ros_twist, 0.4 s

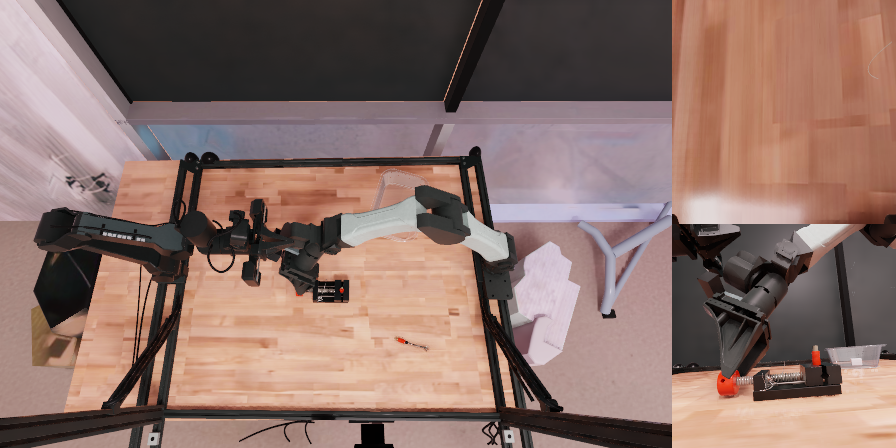R 535 64 28, 52 40 -76, -1 -88 -47, 29. Camera 447 319 1068, -1 -39 -92, -100 0 0

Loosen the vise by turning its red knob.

twist: {linear: {x: 0.005, y: -0.012, z: -0.007}, angular: {x: 0.05, y: 0.00, z: -0.04}}
gripper: {position: 0.043}
